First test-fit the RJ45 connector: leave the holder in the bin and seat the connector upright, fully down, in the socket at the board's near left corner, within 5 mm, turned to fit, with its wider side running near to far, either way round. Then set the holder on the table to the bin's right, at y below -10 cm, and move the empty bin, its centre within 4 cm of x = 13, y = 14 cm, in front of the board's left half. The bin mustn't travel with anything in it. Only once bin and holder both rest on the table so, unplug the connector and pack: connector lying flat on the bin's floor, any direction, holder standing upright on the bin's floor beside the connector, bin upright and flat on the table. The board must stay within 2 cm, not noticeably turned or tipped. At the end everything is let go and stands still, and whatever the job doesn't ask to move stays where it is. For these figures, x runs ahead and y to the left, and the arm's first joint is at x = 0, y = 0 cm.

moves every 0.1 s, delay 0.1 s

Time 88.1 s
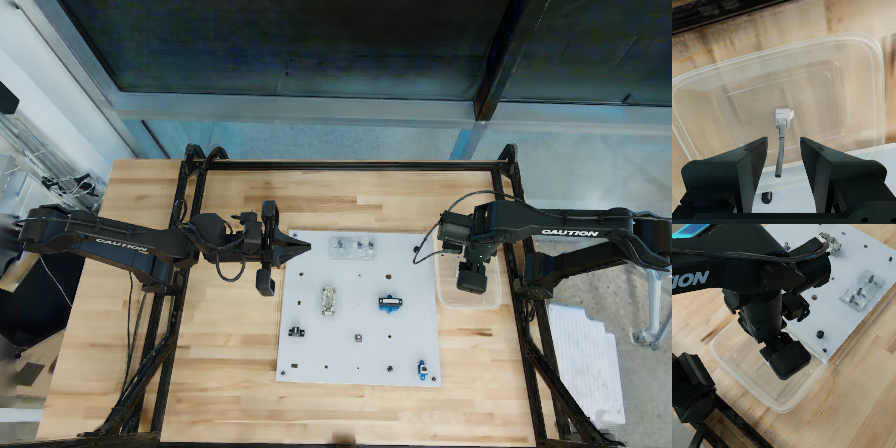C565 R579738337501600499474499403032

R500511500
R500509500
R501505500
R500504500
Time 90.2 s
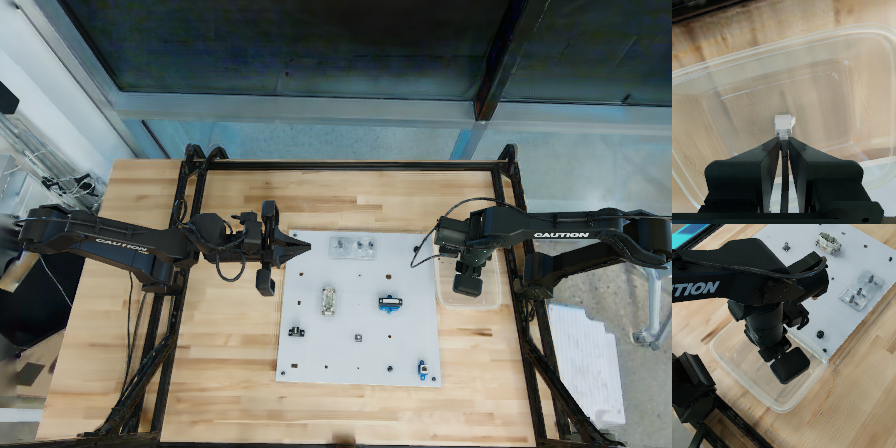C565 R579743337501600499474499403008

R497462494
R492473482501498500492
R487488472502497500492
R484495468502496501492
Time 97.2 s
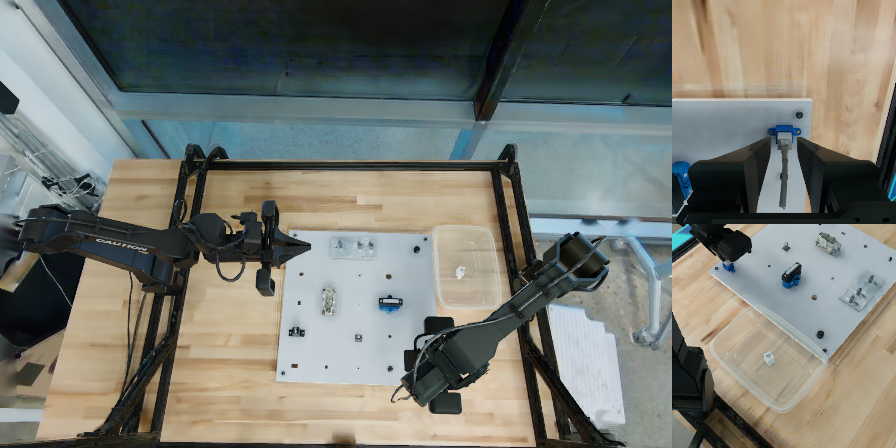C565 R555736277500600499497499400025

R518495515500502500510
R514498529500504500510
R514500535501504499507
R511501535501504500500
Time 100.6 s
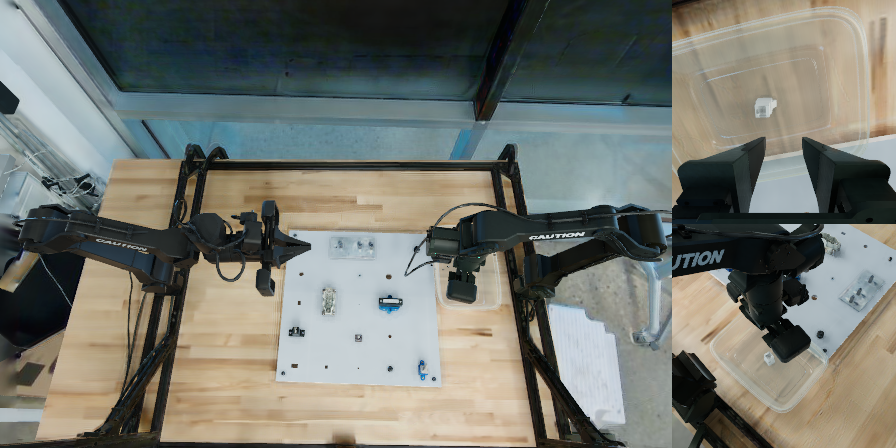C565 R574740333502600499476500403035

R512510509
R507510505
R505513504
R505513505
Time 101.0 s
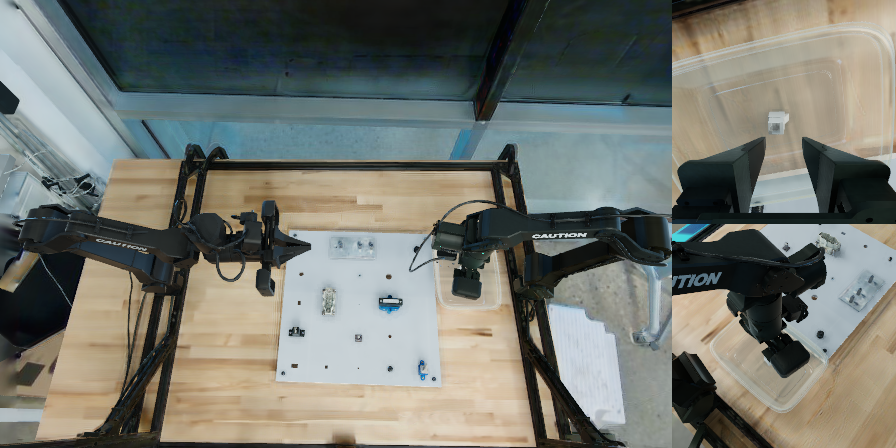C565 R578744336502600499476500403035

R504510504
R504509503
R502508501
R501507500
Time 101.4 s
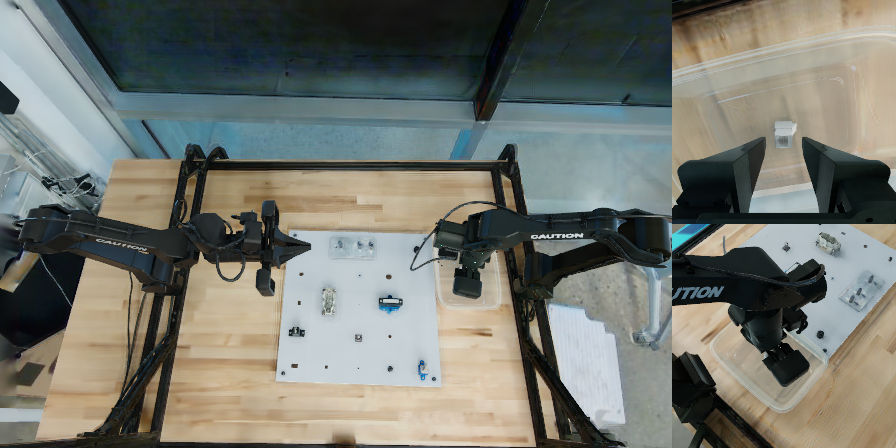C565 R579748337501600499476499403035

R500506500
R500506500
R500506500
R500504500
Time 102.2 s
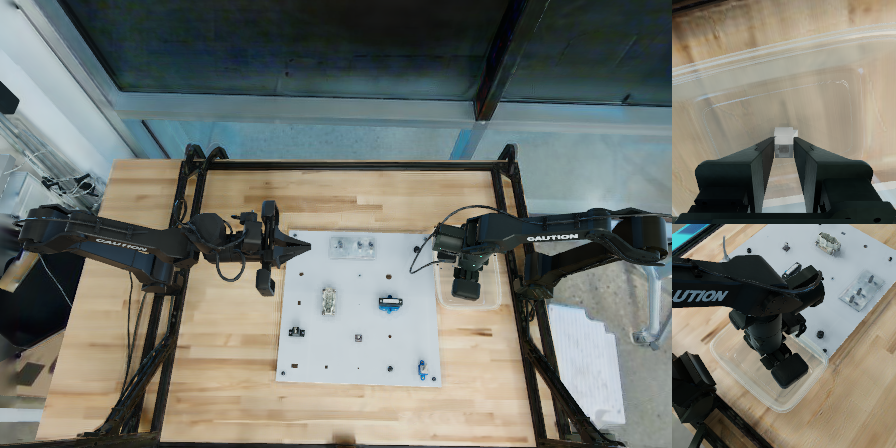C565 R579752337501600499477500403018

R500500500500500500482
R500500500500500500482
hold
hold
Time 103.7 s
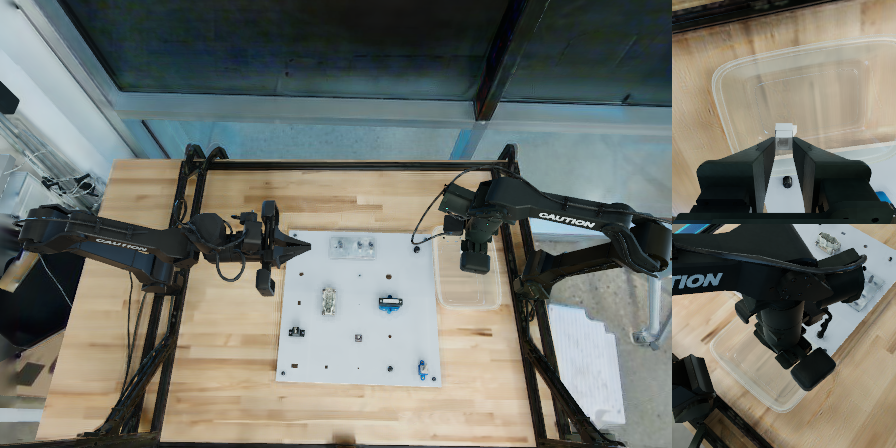C565 R580732349501600500483500402008

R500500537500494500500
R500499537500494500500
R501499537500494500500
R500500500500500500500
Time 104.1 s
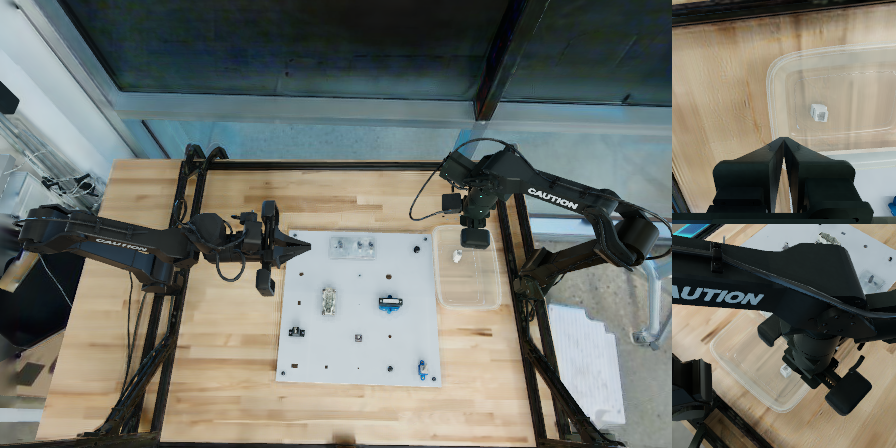C565 R580732364501600499490500400000

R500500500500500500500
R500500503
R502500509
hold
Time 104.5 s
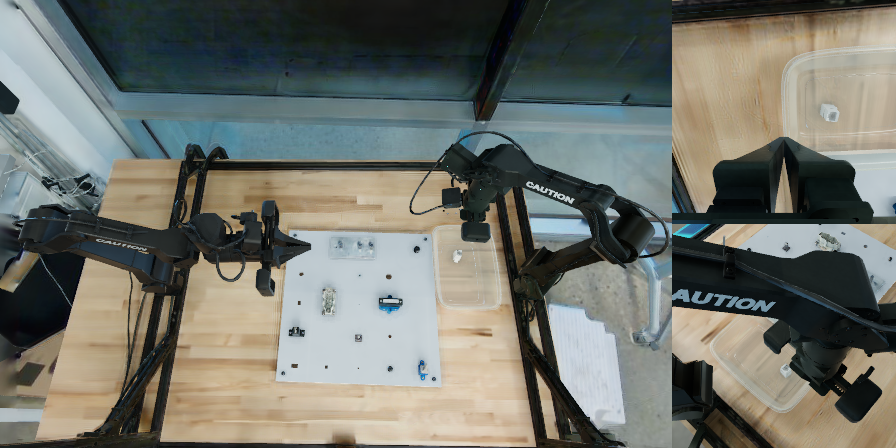C565 R580732366501600500492500400000

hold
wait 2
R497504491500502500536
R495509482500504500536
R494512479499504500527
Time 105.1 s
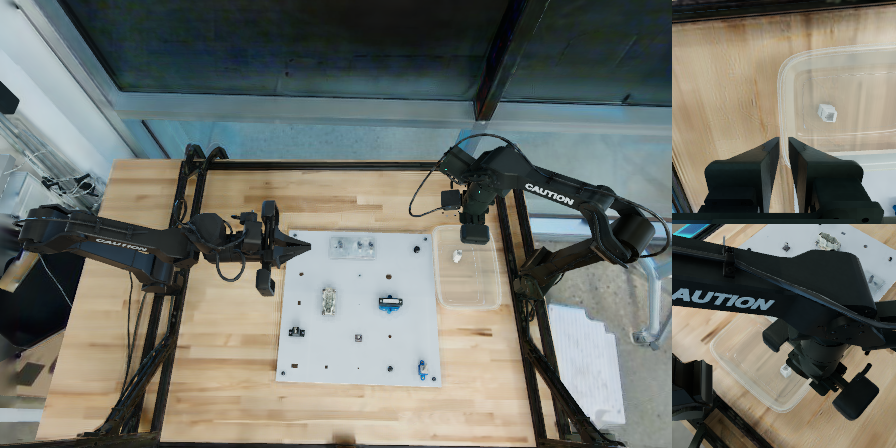C565 R580733363501600500490500400018

R495510482500504500507
R496508485500503501500
R497506488500503501500
R498506491
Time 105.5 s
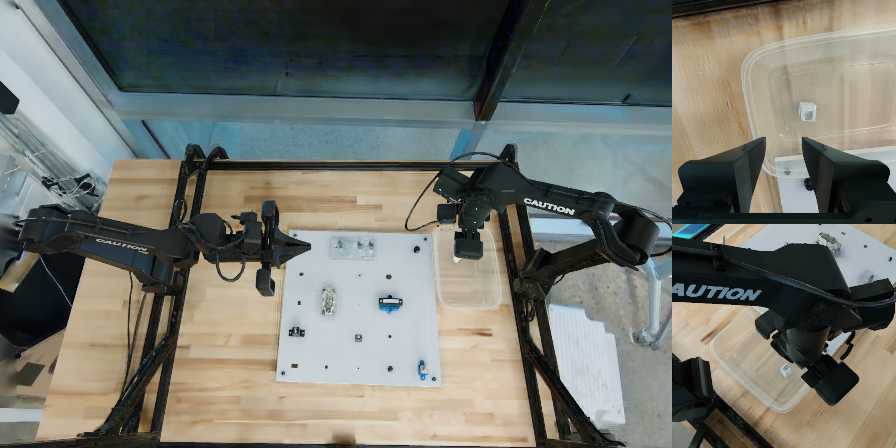C565 R578737356501600499485500401035

R498503495
R499502496
R499502495500501500500
R498503494
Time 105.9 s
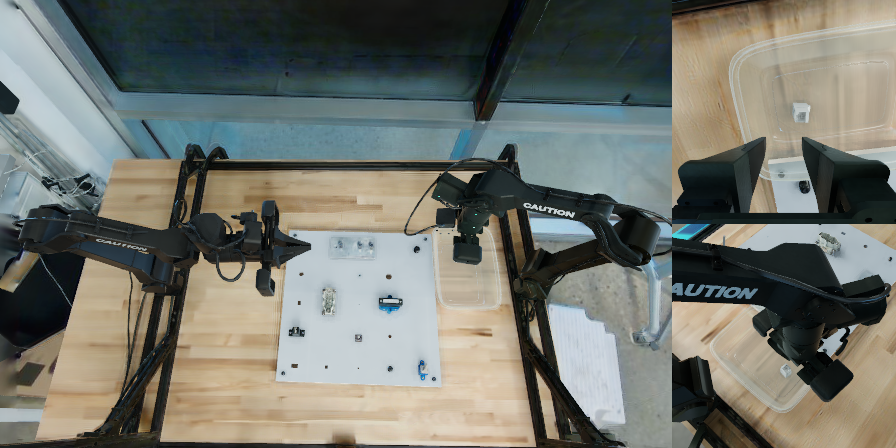C565 R577738354501600499484500401035

R498503495500502500500
R499503495
R499503496
R499501497
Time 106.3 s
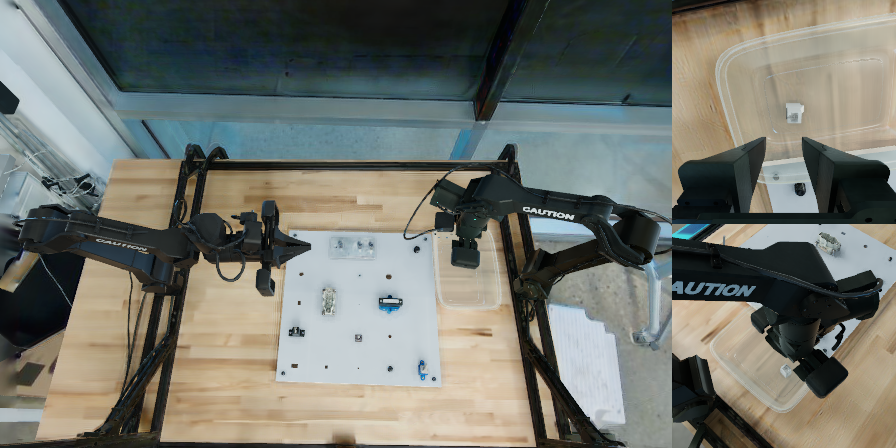C565 R577739352501600499482499402035

hold
hold
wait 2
R504508496
R506515492
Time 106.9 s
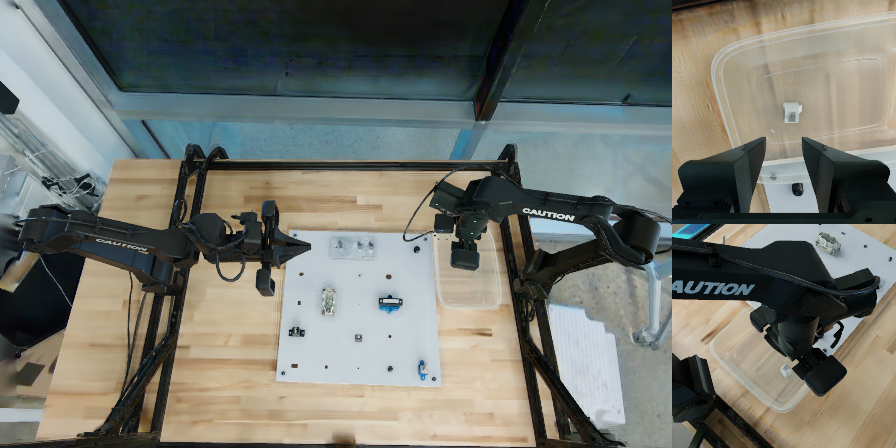C565 R577740351501600499482500402035

R505512494
R502511497500501500500
R501512498
R501513498
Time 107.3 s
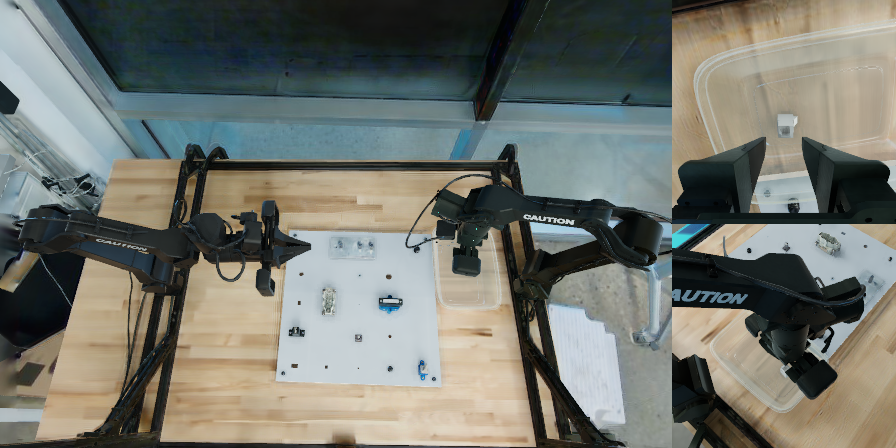C565 R578745349501600499482500402035

R501510499
R501508499
R501505500
R501504500
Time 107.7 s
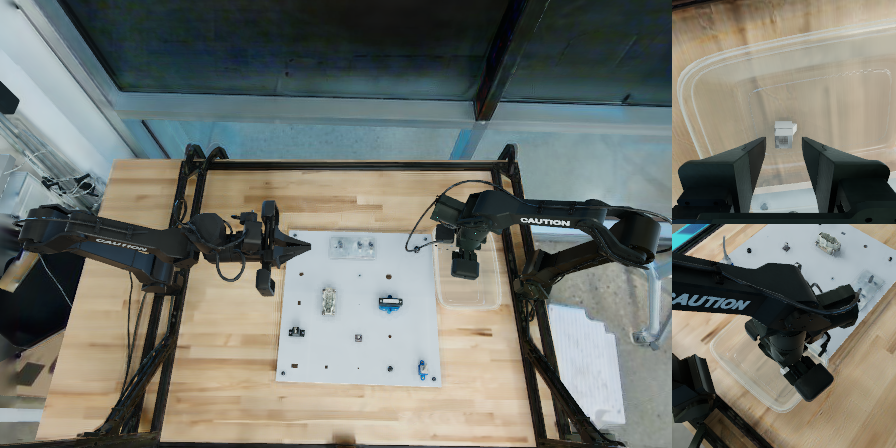C565 R579749349501600499482500402035

R500505500
R500506500
R500506500
R500505500
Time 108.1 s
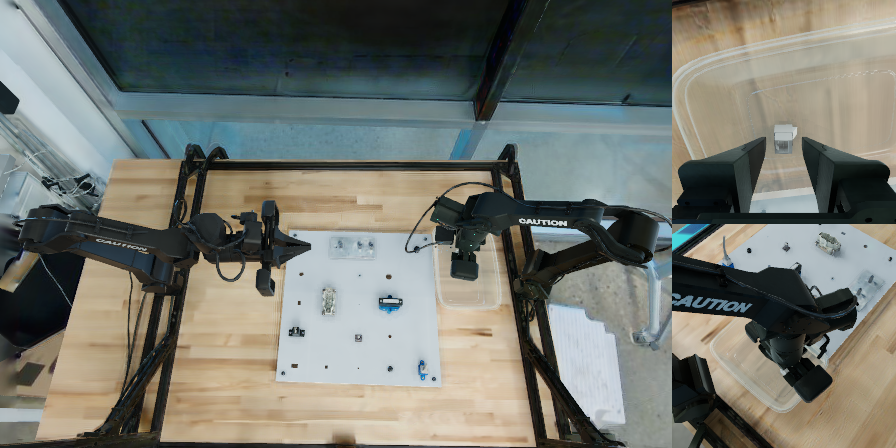C565 R579751349501600499482500402035

R499503500500500500465
R499501500500500500465
R500500500500500500477
R500499500500500500482
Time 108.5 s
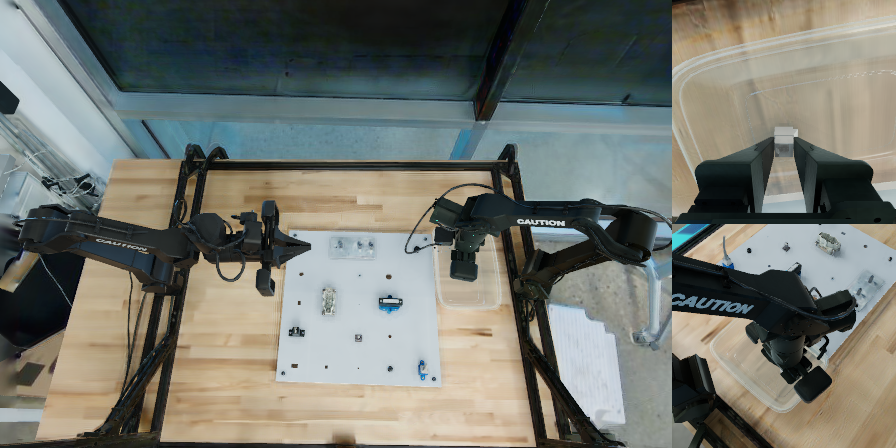C565 R579752349501600499482500402018

R500500501500500500482
R499500500500500500482
hold
hold
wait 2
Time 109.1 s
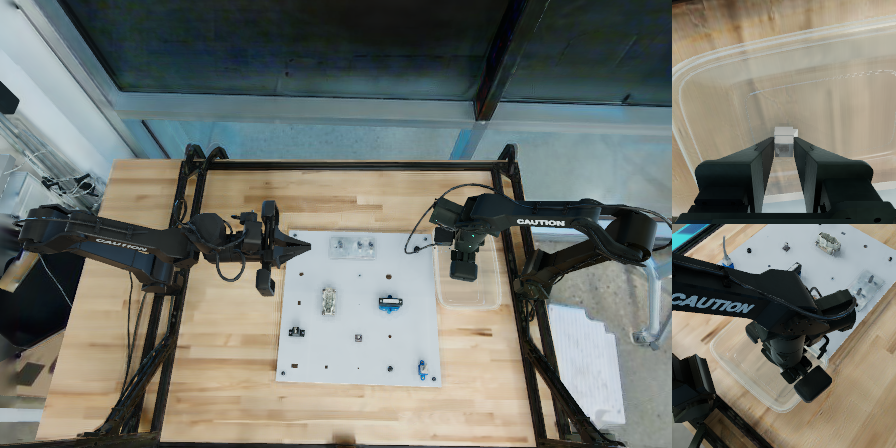C565 R579752349501600499482499402018

R500489500
R500477500
R500461503
R501453505
R500464518500497500490
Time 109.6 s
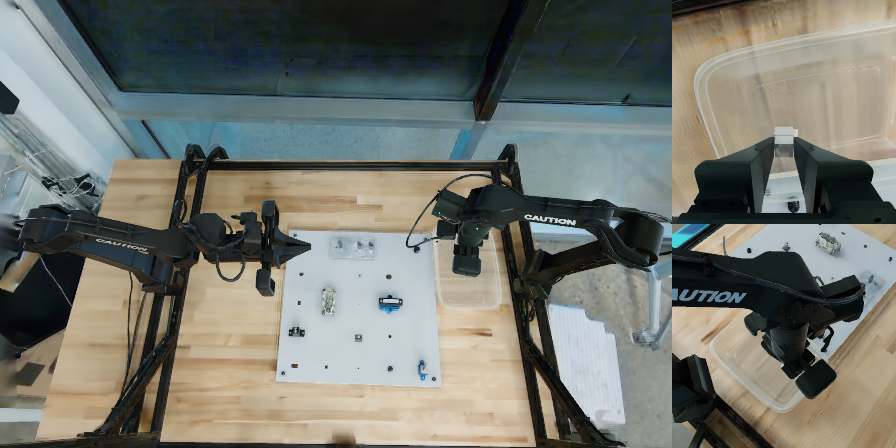C565 R578741349501600499481500402018

R501480529500494500490
R500489533501494500490
R500493533500494500490
R500498536500494500490
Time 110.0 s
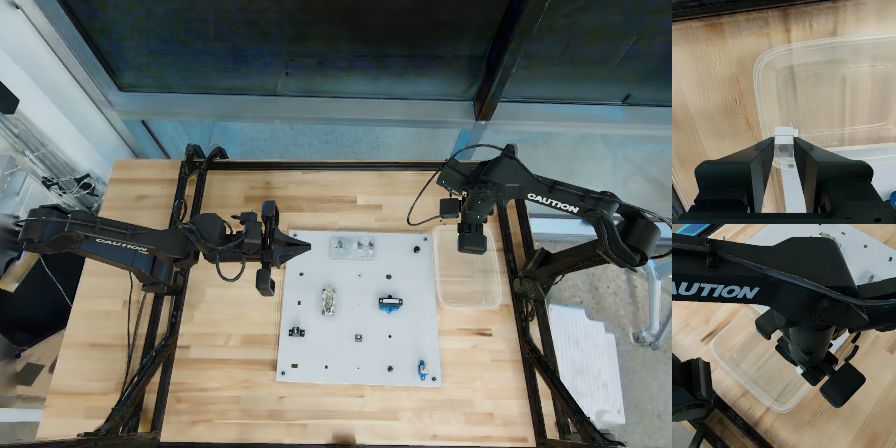C565 R579732360501600499488499401018

R501500537500493500490
R499508535501494500490
R499516532500495500490
R500515523500496500490
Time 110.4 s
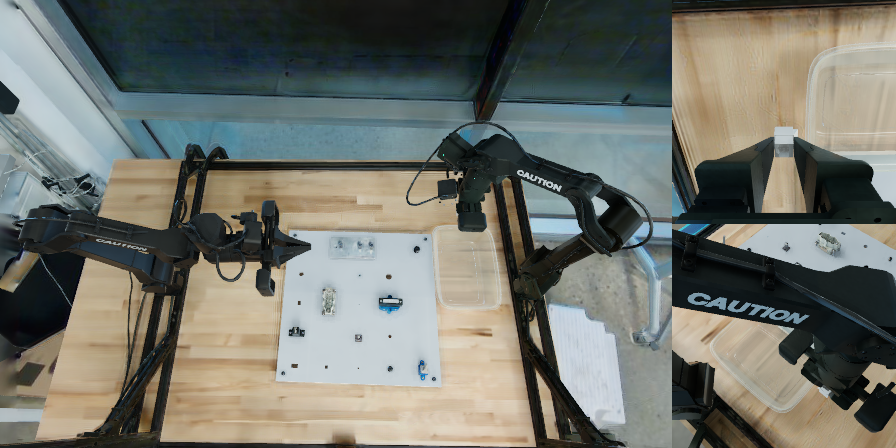C565 R579734374501600499496499400018

R500520512
R499524504
R499524502
R500516501
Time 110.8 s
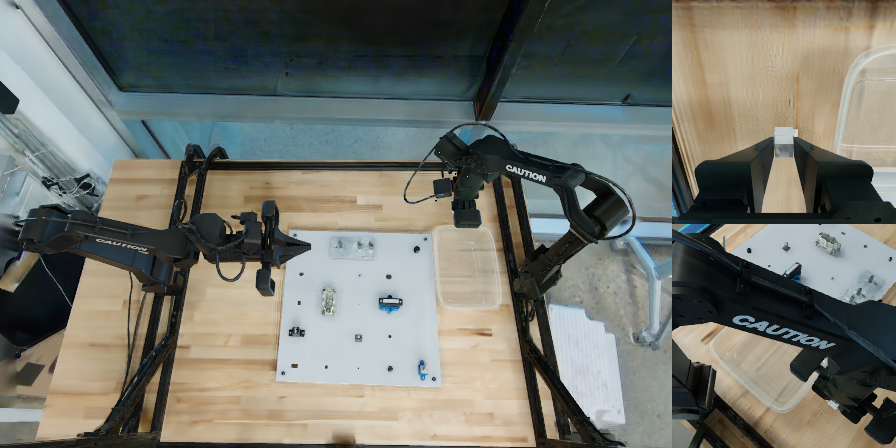C565 R579743379501600499499499400018

R500513500
R500512500
R500511500
R500509500
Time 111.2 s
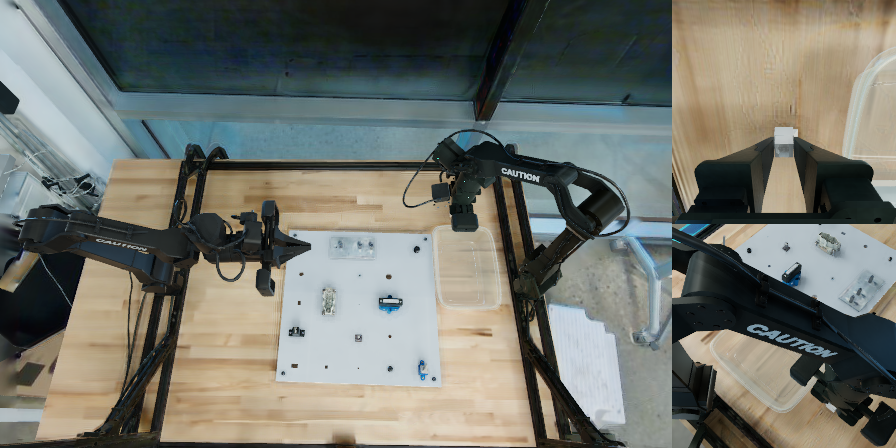C565 R579748379501600499499499400018

R500507500
R500505500
R500504500
R500506499
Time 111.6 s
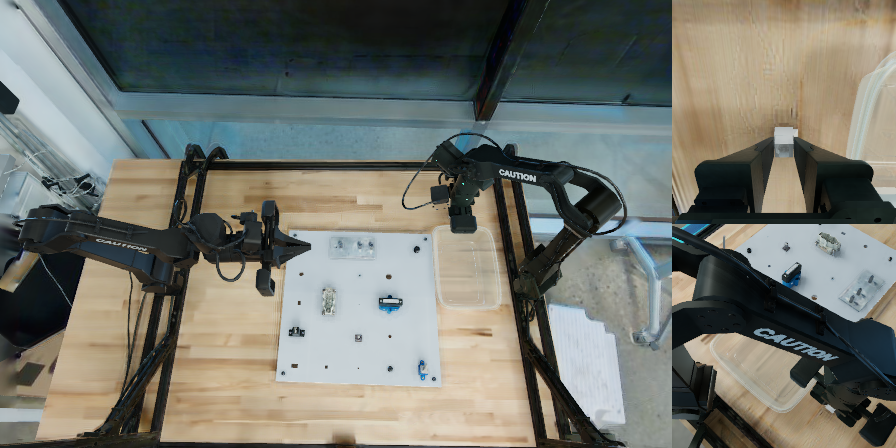C565 R579750379501600499499499400018

R500506499
R500506500
R500503500
hold
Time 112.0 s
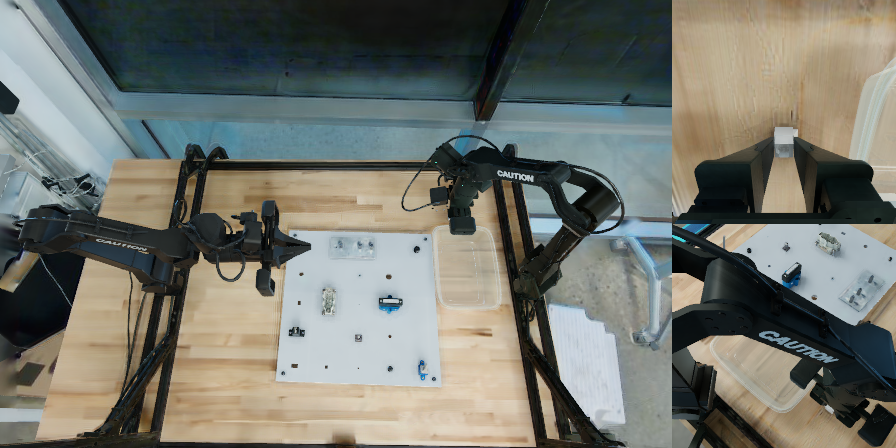C565 R579752379501600499499499400018

hold
hold
R500500500500500500515
R500500500500500500515
R500500500500500500513
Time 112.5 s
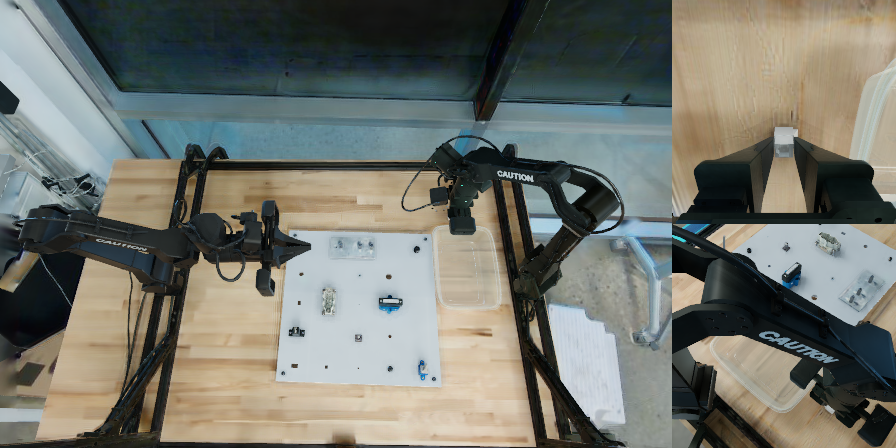C565 R579752379501600499499499400024

hold
hold
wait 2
R500491500
R500482500
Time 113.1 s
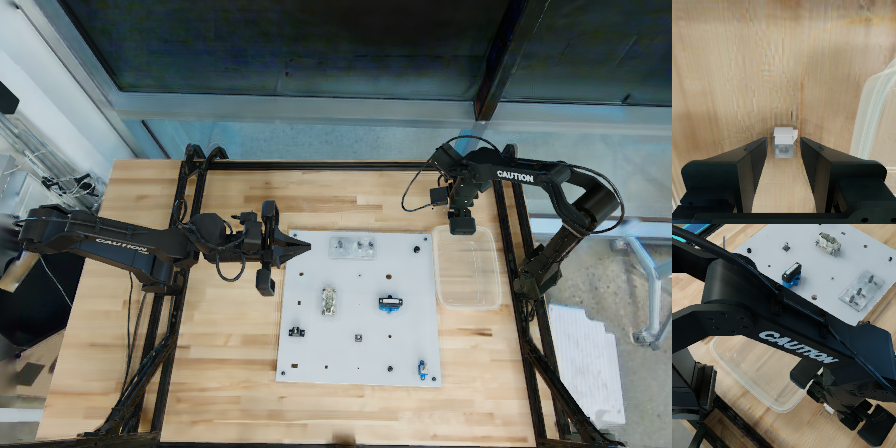C565 R579752379501600499499499400032

R500472497496500500500
R501468493491500500500
R502473488487500501500
R502479484484500501500
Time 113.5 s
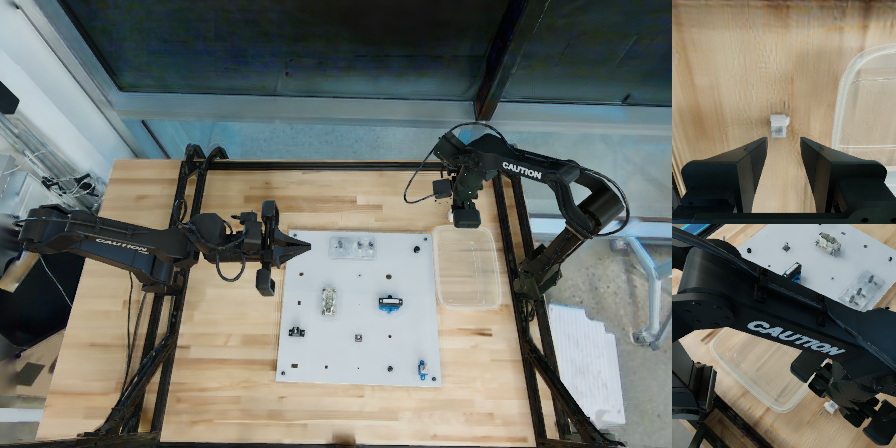C565 R579742377501600491498491400032

R502490484485500500500
R502496486489500500500
R502501488491500500500
R501500491493500501500
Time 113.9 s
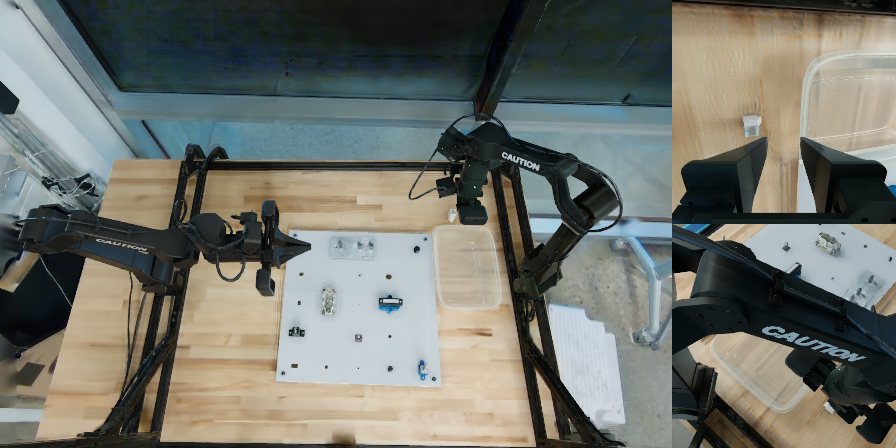C565 R580738371500596473498473404032

R501500492494500500500
R501500494496500500500
R500501494496500500500
R501501494496500500500
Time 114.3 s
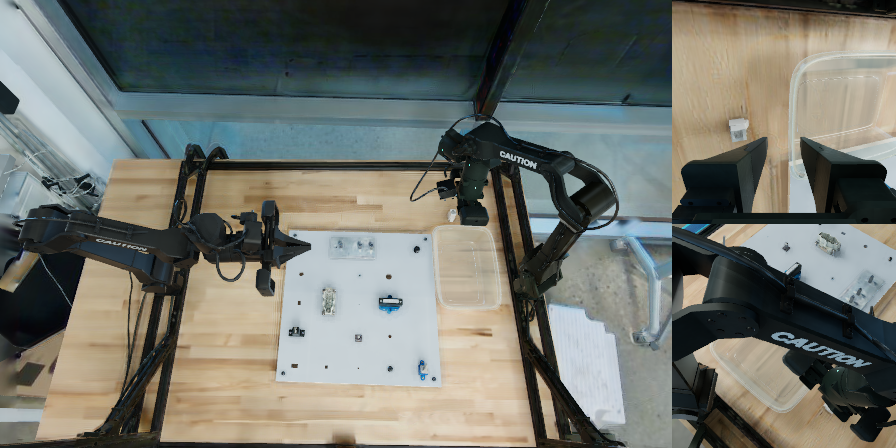C565 R580739368500594466498466406032

R501501494495500500500
R501501496497500500500
hold
hold
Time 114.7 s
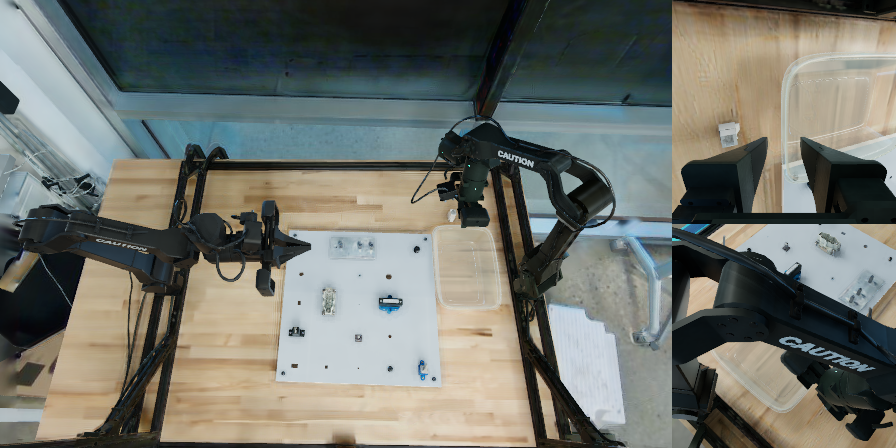C565 R581739366500592461497461408032

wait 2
R500505497
R499511495
R499509496
R500508497
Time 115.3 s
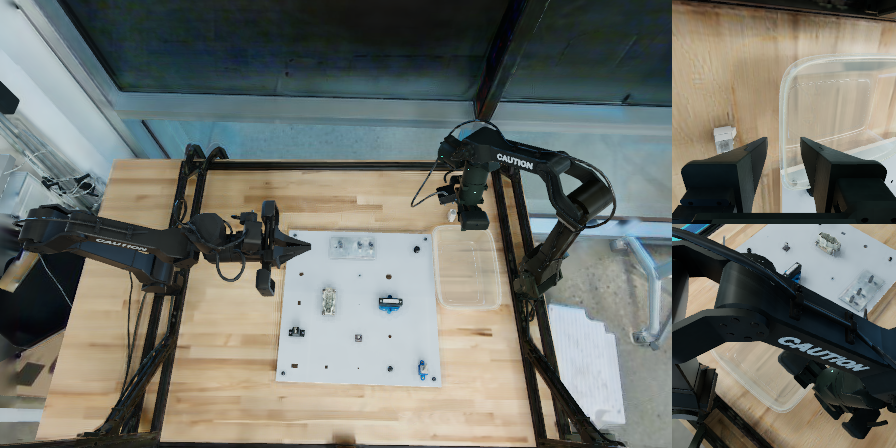C565 R581741365500592461498461408032

R500508497
R500509497
R499507497
R499506497
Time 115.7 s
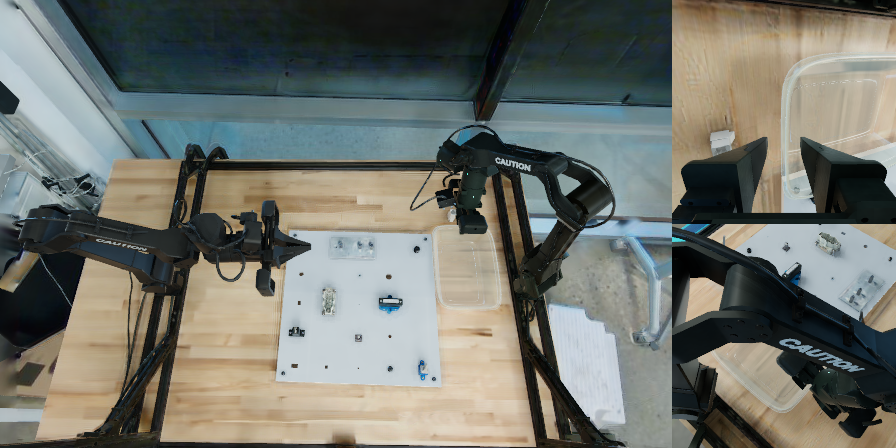C565 R581745364500592461498461408032

R499505498
R500506498
R499506498
R500504498
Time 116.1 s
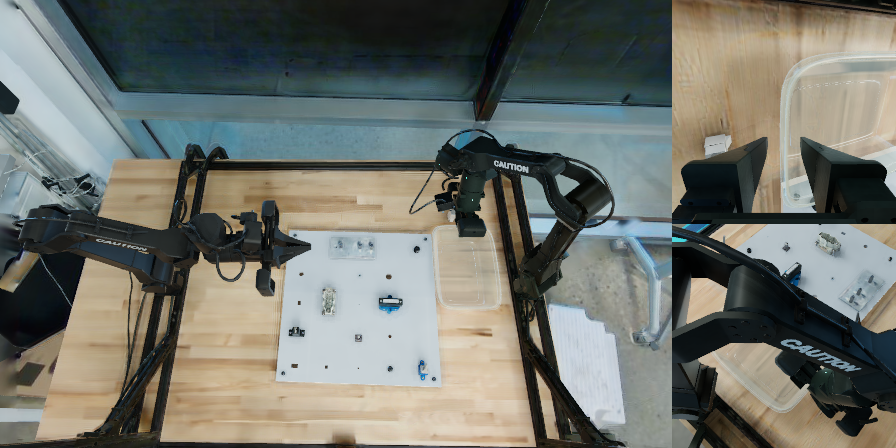C565 R581747363500592461498461408032

R500501499500500501468
R500500500500500501468
R499500500500500500480
hold
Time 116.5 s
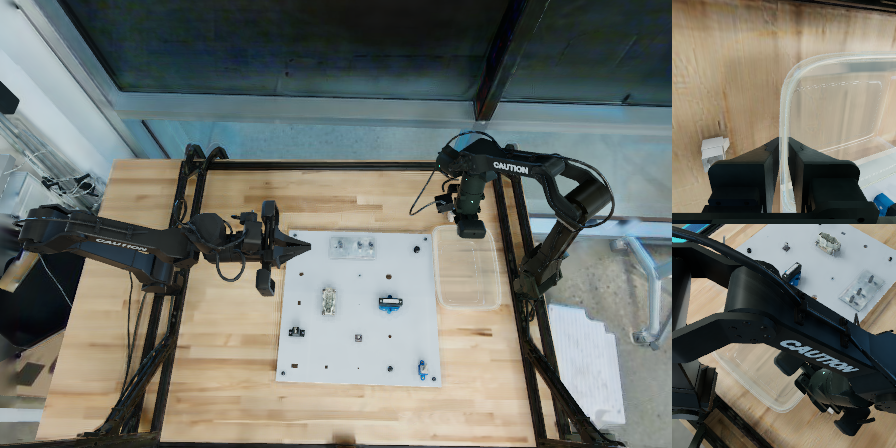C565 R581748362500592461498461408004

hold
hold
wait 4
R500491497
R501482495
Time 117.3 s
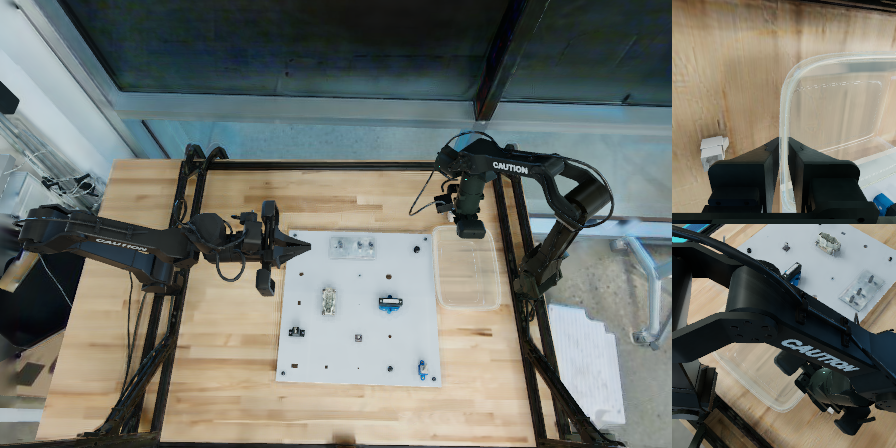C565 R580747362500592461498461408004

R502486481
R502494468
R503499470
R503499471
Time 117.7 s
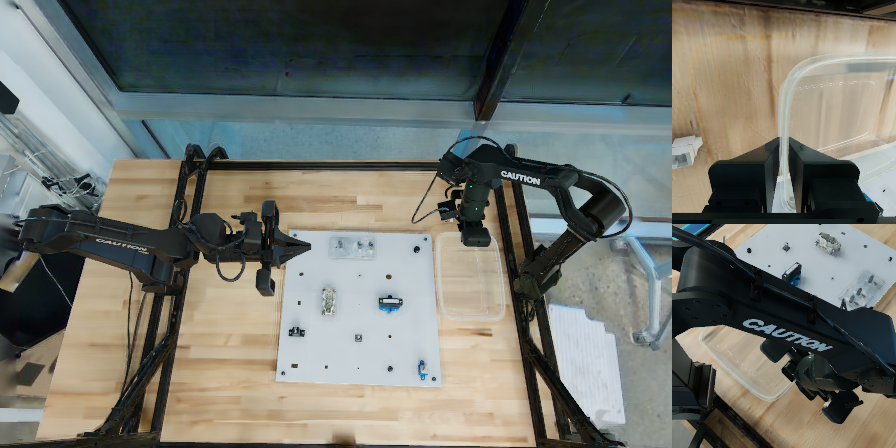C565 R581743354500592461498461408004

R503500467
R503501462
R503500463
R504500463
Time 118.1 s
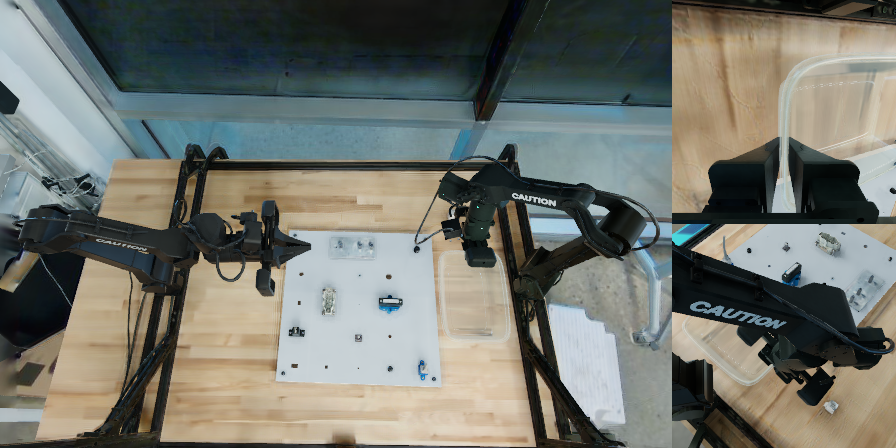C565 R582743341500592462498462408004

R503500463
R503501464499501500496
R503500469
R503500474
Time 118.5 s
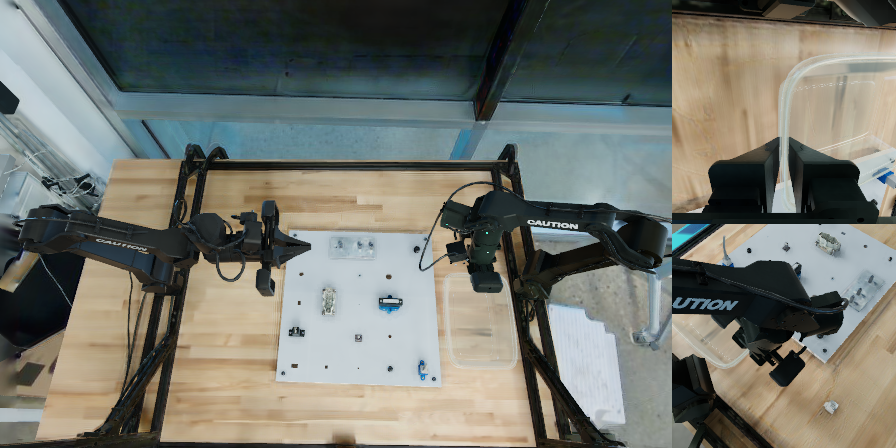C565 R583743327501592461497461408004

R502500480
R501503485
R501505488
R501506490
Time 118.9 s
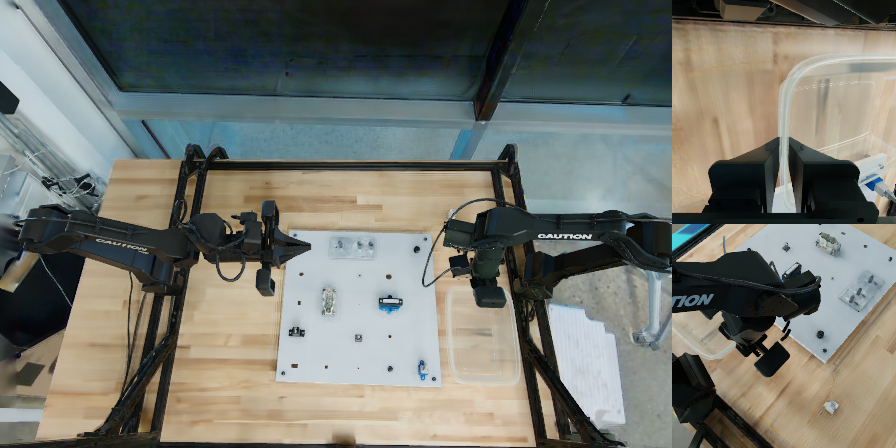C565 R584743320501592462497462408004

R501505492
R501502496
R501503498
R500505499
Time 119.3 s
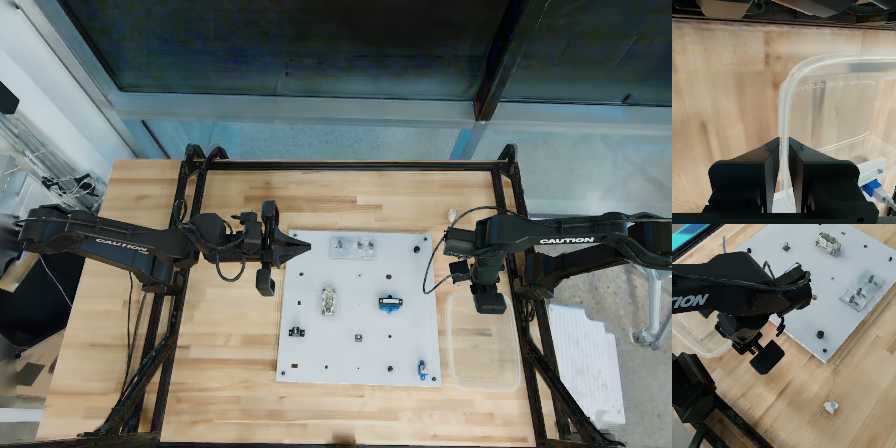C565 R584745317500592461497461408004

R501506499
R501506499
R501506499
R501504500
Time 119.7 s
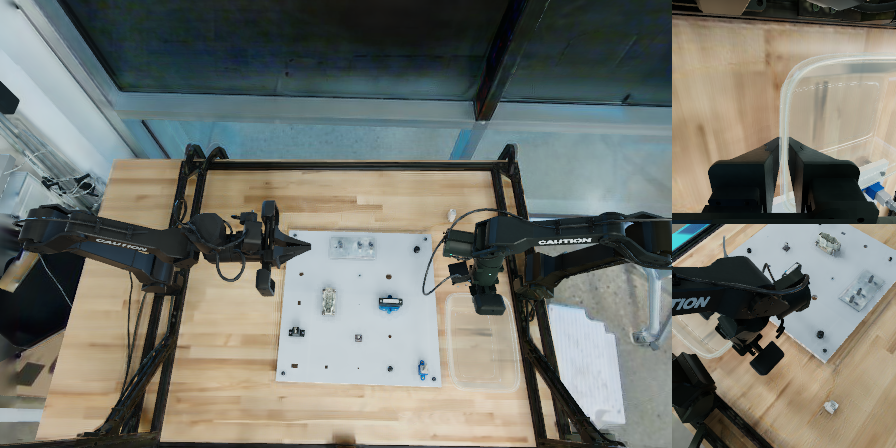C565 R584747317500592461497461408004

hold
hold
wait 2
R501500499500500500529
R501500499500500500529
